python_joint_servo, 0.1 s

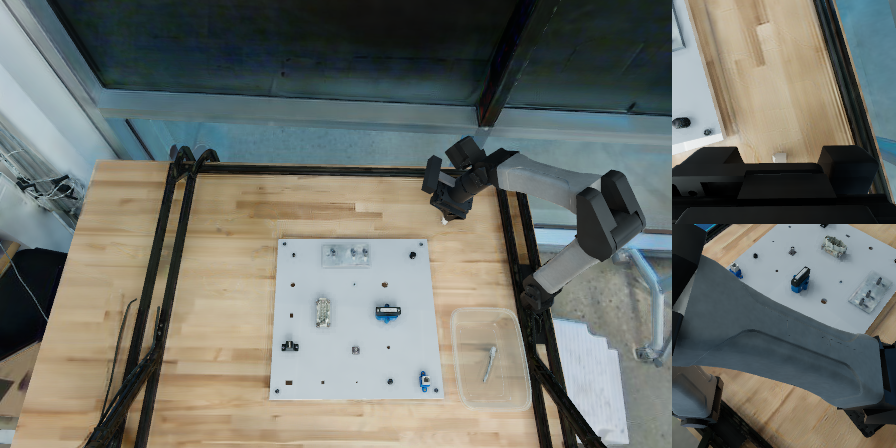R joints -54 91 56 -39 -13 -37, 183 -230 36, 34 -7 -94, -25 -97 -1, 35. Camera 499 298 1039, -1 -44 -90, -100 -1 2
arm.servo_j([-0.944, 1.596, 0.978, -0.680, -0.232, -0.654])
arm.gripper.move(0.035)

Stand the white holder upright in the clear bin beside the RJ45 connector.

arm.servo_j([-0.928, 1.608, 0.963, -0.664, -0.216, -0.652])
arm.gripper.move(0.036)
